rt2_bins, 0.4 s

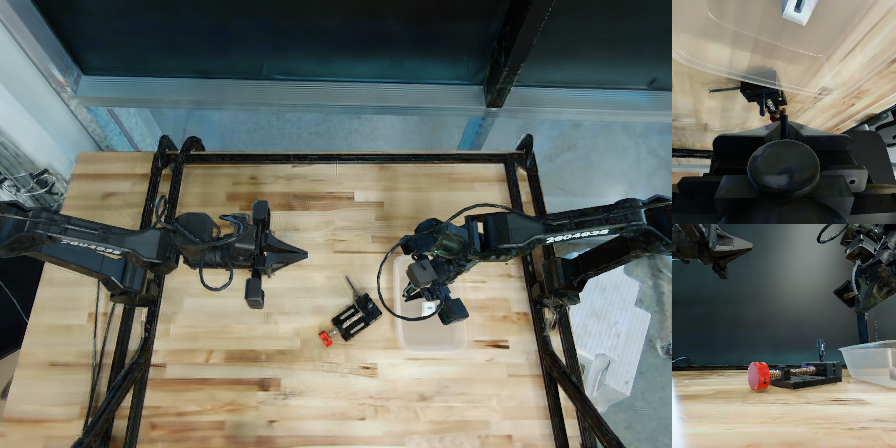R 331 37 127, 54 28 -79, -40 92 5, 7. Camera 479 304 1027, 0 -43 -90, -100 0 0

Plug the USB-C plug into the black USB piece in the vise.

0 161 129 126 142 84 153 255
